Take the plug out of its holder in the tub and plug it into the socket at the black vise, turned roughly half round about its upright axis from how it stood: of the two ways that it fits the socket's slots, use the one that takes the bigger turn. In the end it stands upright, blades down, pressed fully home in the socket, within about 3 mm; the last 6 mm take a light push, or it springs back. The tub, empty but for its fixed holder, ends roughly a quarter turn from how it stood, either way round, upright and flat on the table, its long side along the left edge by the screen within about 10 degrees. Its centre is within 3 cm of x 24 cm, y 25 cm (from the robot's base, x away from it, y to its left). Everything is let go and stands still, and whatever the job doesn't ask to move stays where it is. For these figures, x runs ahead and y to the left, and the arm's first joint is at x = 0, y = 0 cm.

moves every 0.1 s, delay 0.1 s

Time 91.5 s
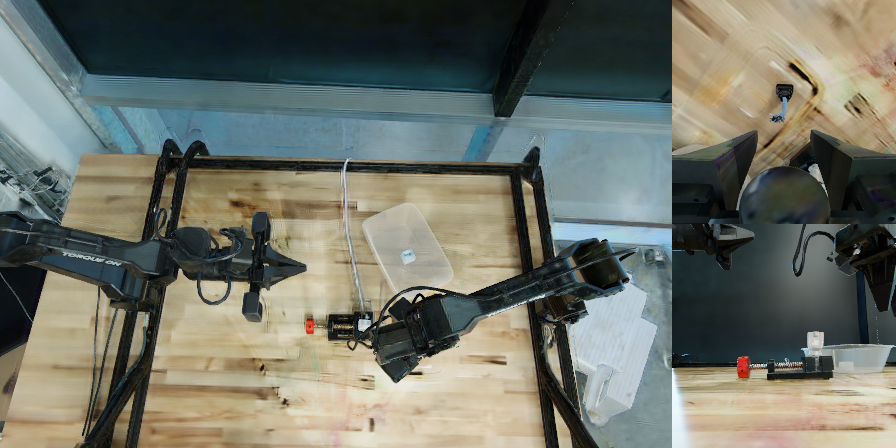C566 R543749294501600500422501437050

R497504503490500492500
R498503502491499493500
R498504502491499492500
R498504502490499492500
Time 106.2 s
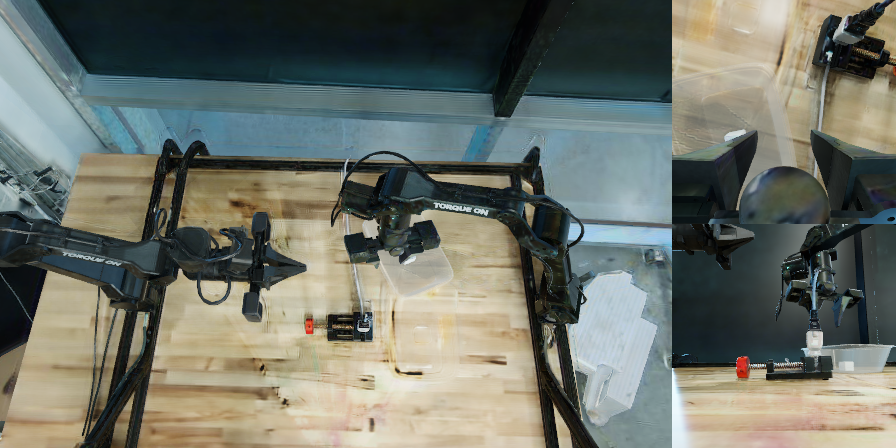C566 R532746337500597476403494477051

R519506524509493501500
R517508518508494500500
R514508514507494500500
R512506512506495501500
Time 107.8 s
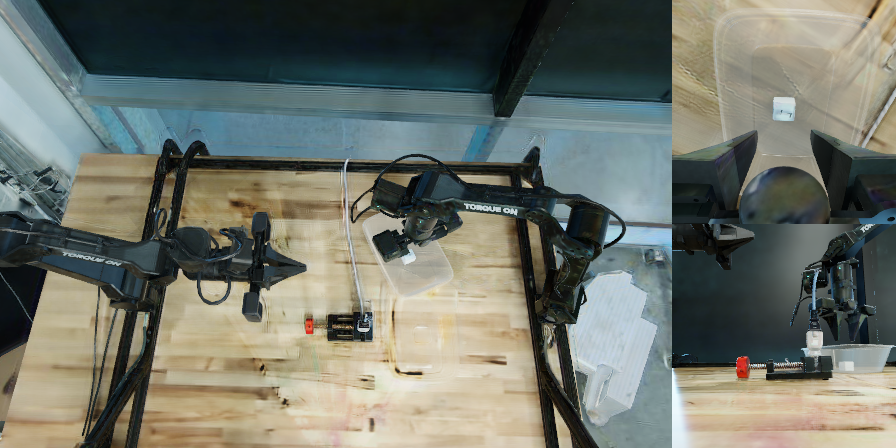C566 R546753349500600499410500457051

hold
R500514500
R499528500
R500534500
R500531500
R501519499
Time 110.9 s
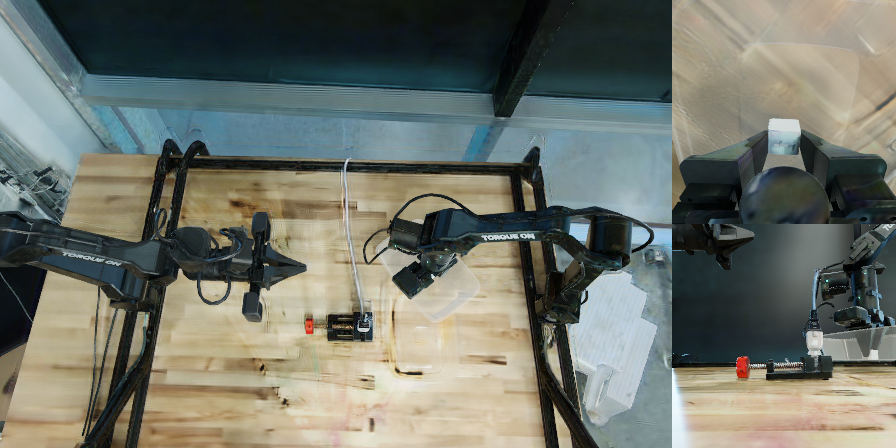C566 R556763335501600499423500437029

R510498472500490501490
R513499464500487500490
R508499478500492500490
R506499477500492500490
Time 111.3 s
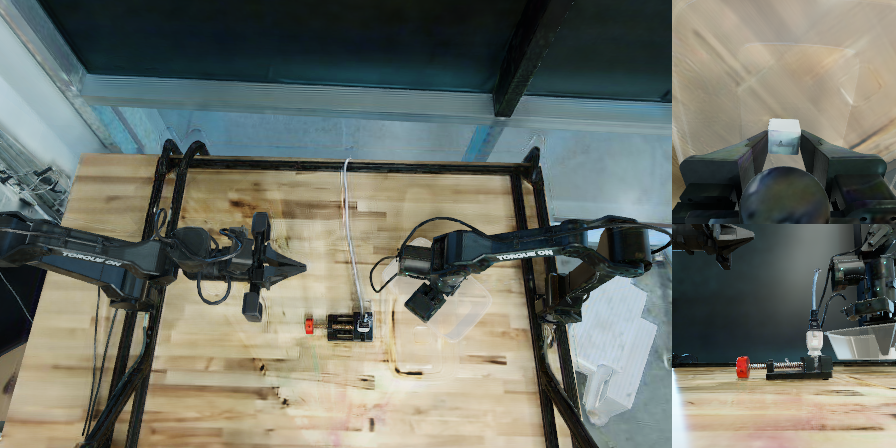C566 R559763324500600499433500426029

R507499471500490500490
R508498463500487500490
R505498477500492501490
R505499477500492500490
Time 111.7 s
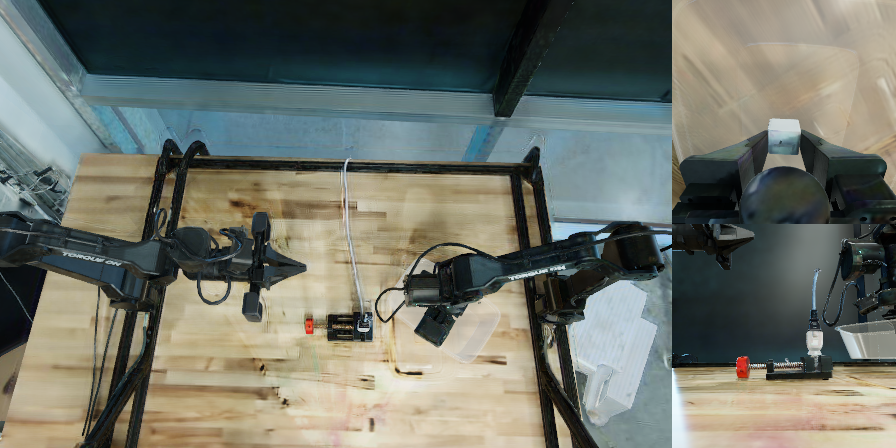C566 R562762313501600499444500417029

R505500471500490500490
R505499463500488500490
R504499477500492500490
R502500476500492500490
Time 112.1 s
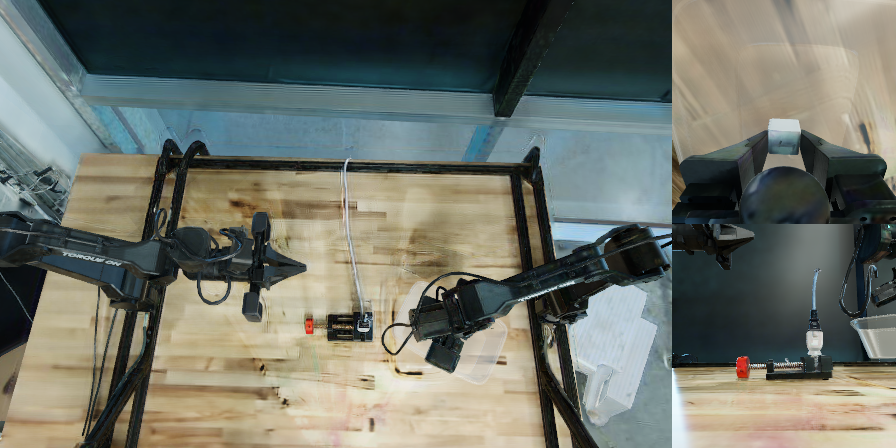C566 R564762302501600500455500411029

R503501470500490500490
R503500462500487500490
R502500477500492500490
R501500476499492500490
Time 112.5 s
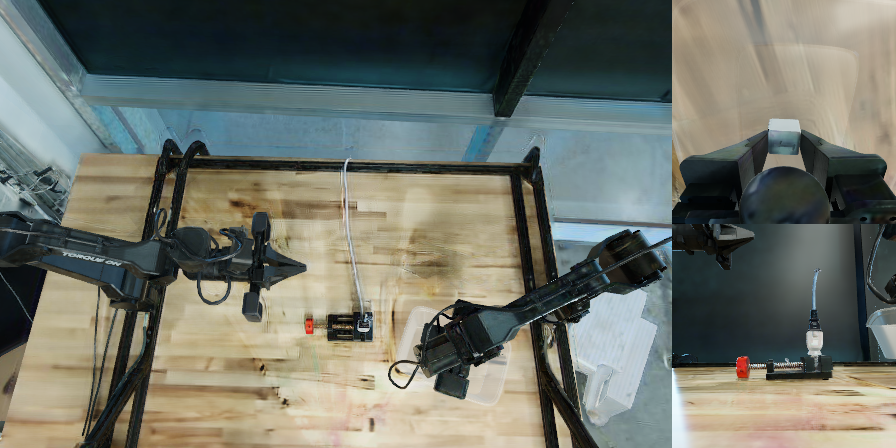C566 R564762290501600500468500405029

R501501470500490500490
R501501461500487501490
R500501476500492501490
R499502477499492500490
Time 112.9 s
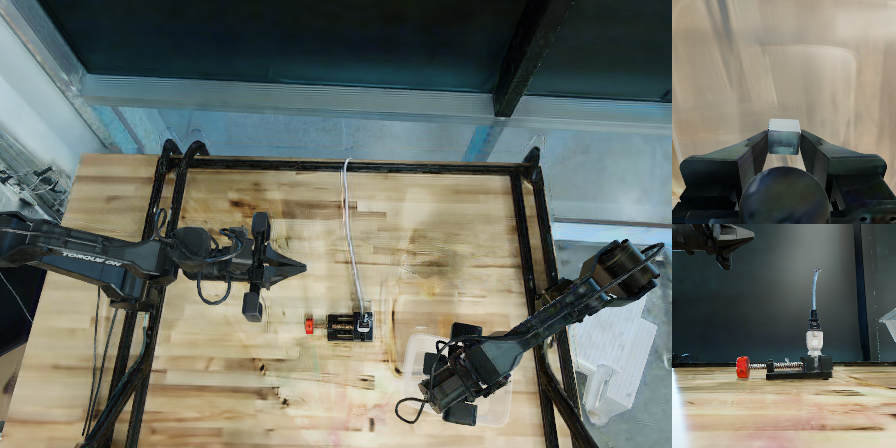C566 R565763279500600500482500402029

R498503470500490500490
R498503464500488500490
R498502476500492500490
R498504482499494500490
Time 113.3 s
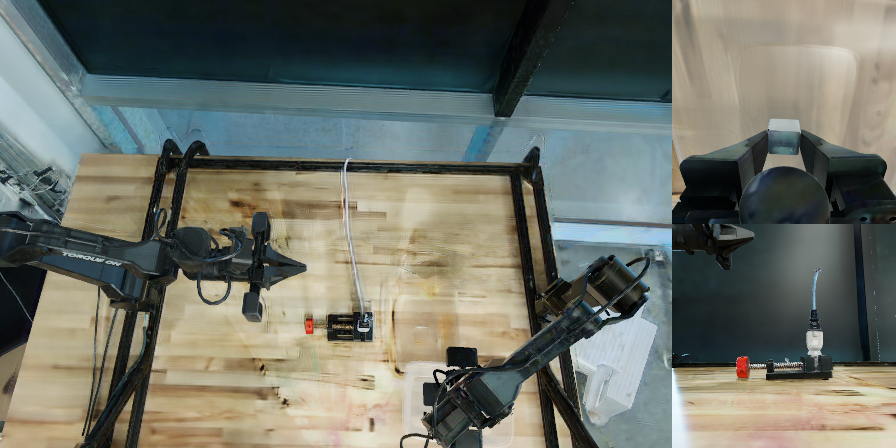C566 R564764268500600500495500400029

R497505483499494500490
R497506483500493500490
R498504486500494500490
R499504489500496500490
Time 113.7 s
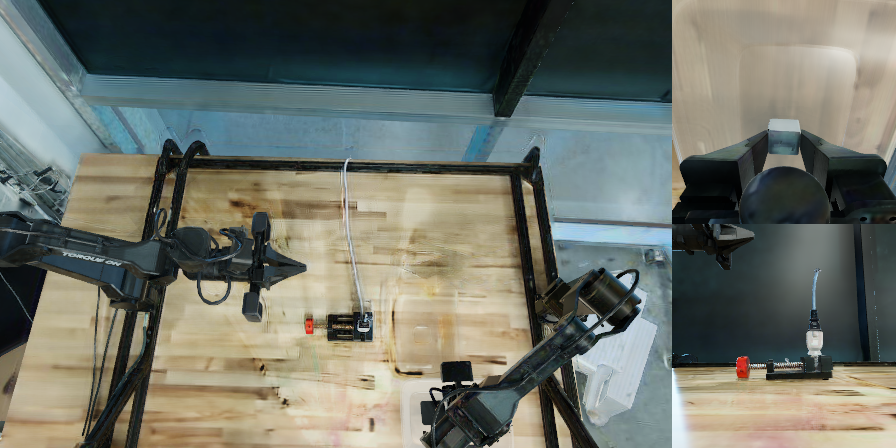C566 R563767262501600500503500400029

R499502494
R499503497
R498504497
R498505496
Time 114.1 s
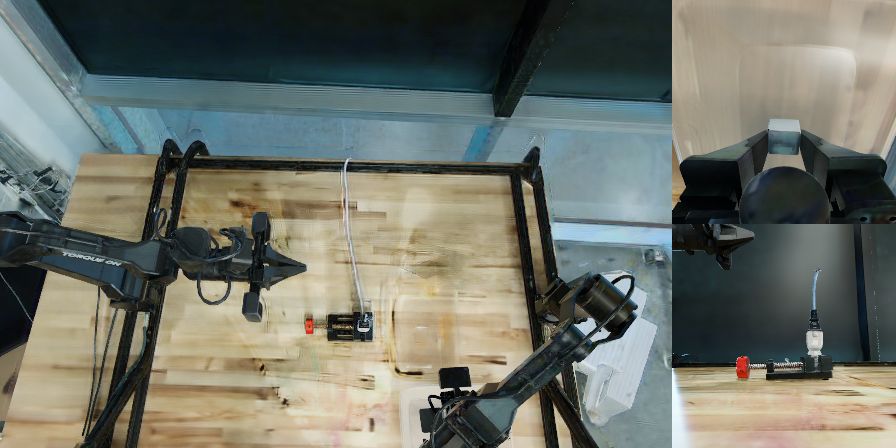C566 R562768260501600500506500400029

R499505497
R499505497
R499505497
R499503498
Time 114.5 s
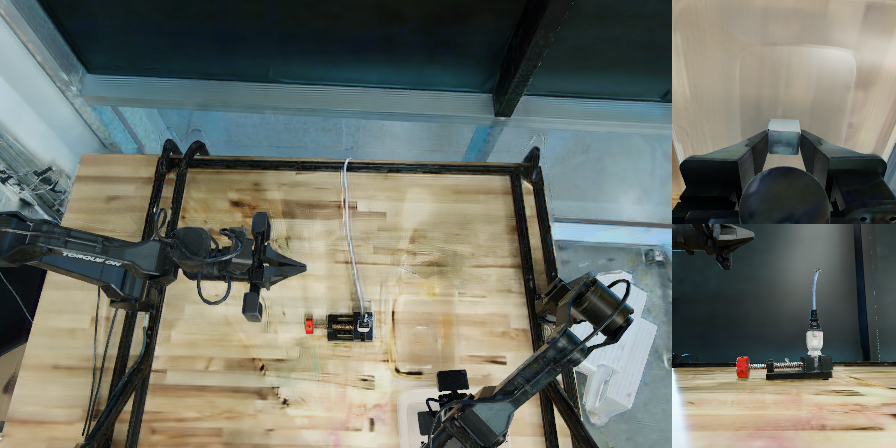C566 R562770259501600500506500400029

hold
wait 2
R500500500500500500523
R500500500500500501523
R500501501500500500520
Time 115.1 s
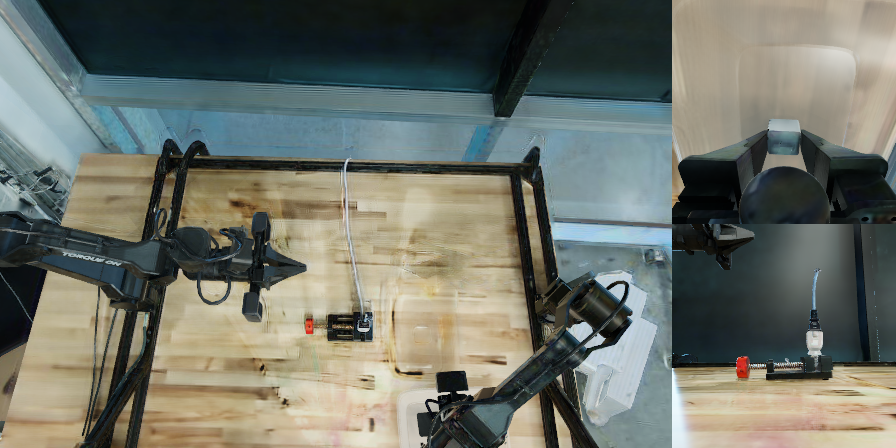C566 R562771258501600500506500400038

hold
hold
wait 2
R500490500
R500480500
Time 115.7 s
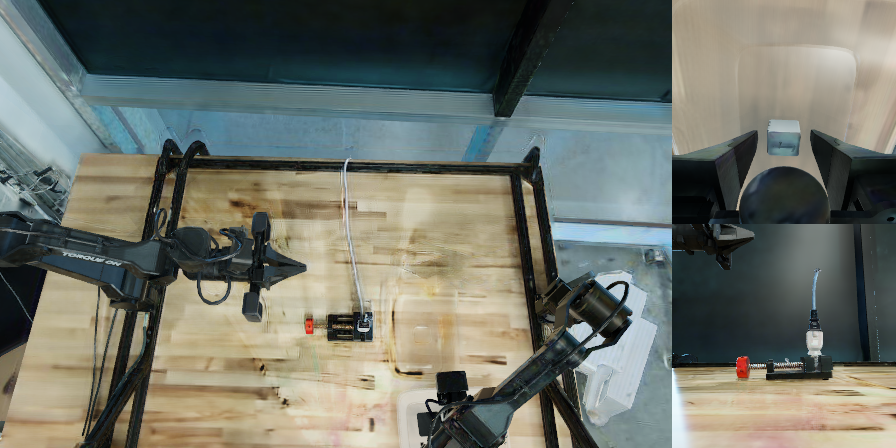C566 R562770258500600499506499400050

R500465502
R500455504
R500451512
R500452520
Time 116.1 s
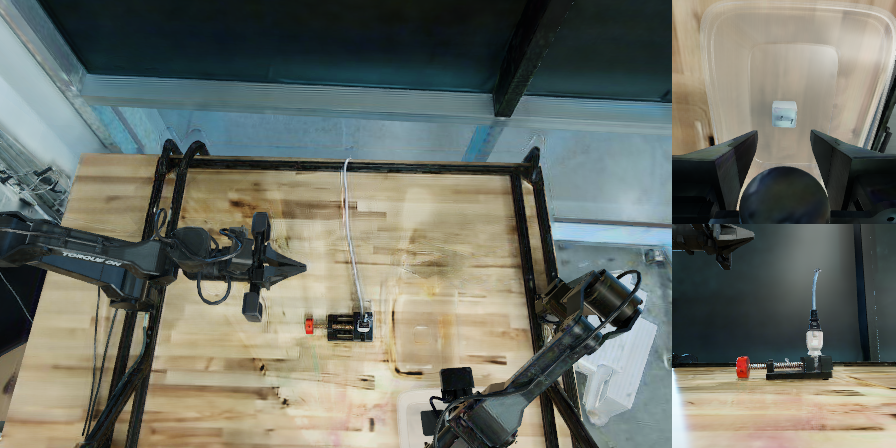C566 R561756259500600500506499400050

R500461524
R500468524
R500483514
R500494505
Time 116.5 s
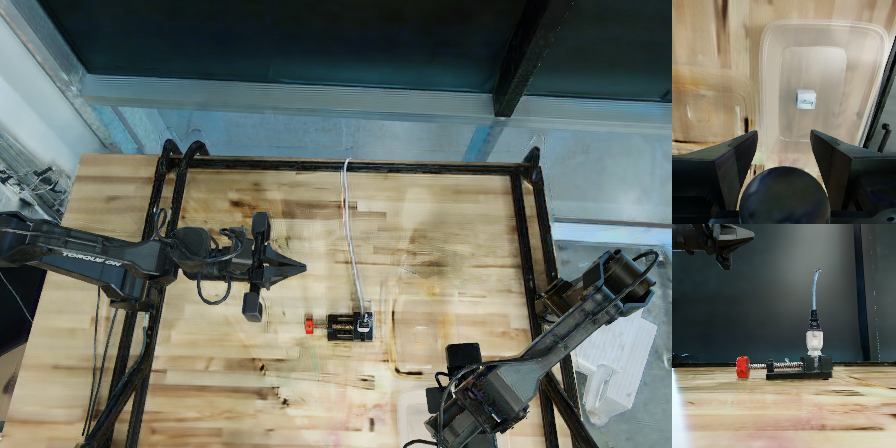C566 R562741268501600500506500400050

hold
hold
hold
hold
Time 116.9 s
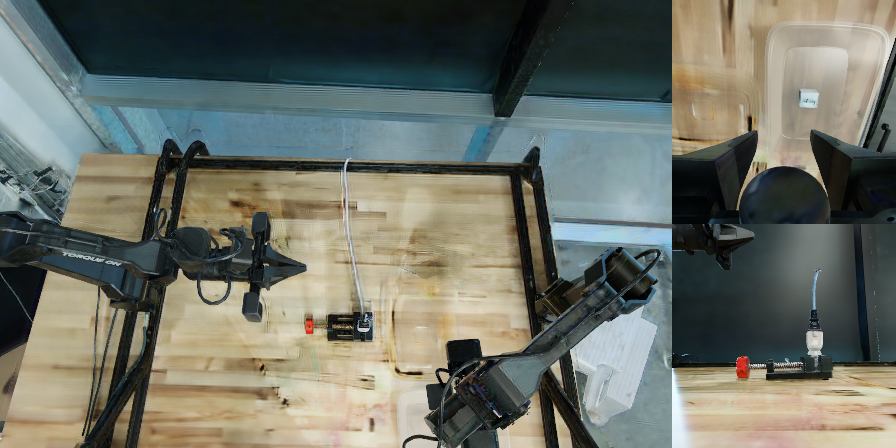C566 R562740268501600500506499400050

hold
hold
hold
hold
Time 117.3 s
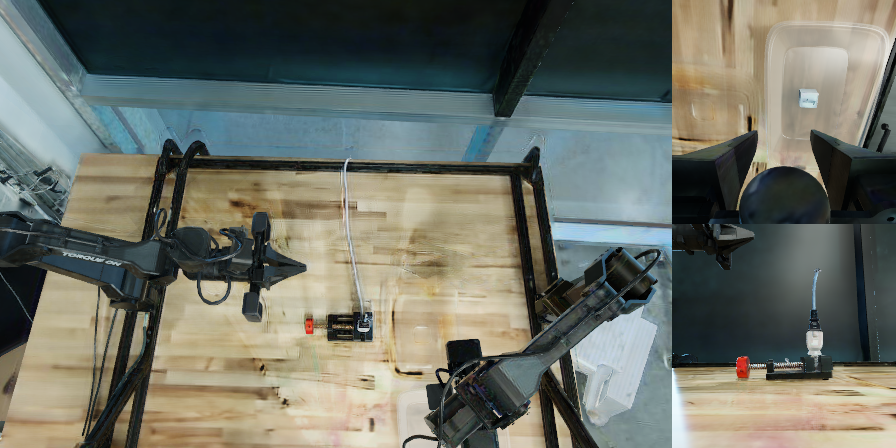C566 R562740268501600499506499400050

hold
hold
hold
hold
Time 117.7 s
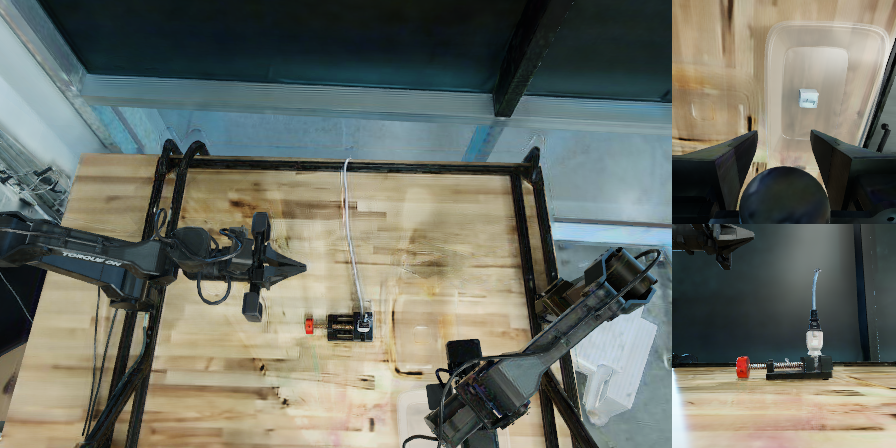C566 R562740268501600499506499400050

hold
hold
hold
hold
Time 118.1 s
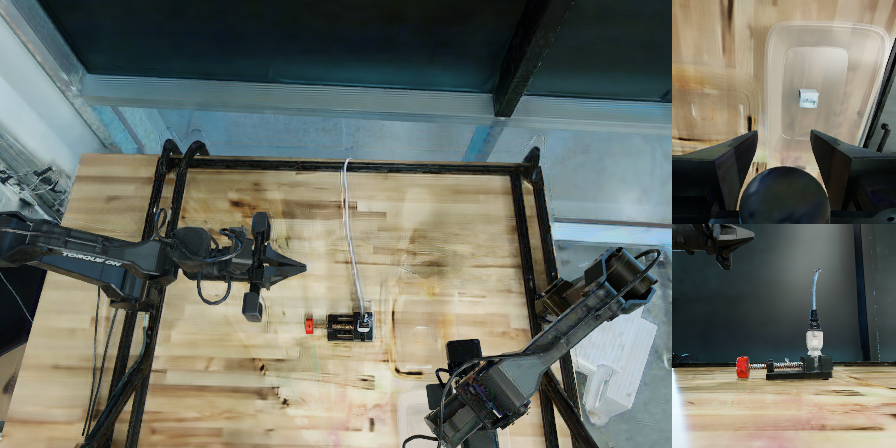C566 R562740268501600499506499400050

done
